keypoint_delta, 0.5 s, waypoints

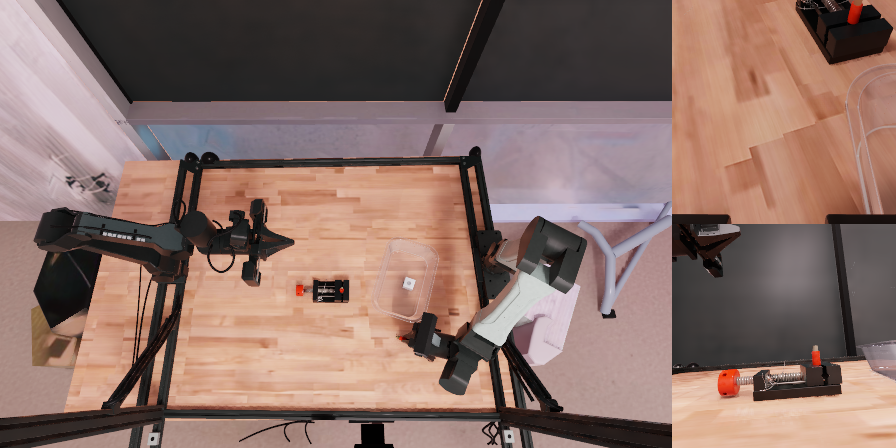R 189 1047 118, -77 57 28, 33 -1 94, 8. Camera 1068, 0 92 39, 100 0 0

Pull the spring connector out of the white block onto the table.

R499510497499496510494497494
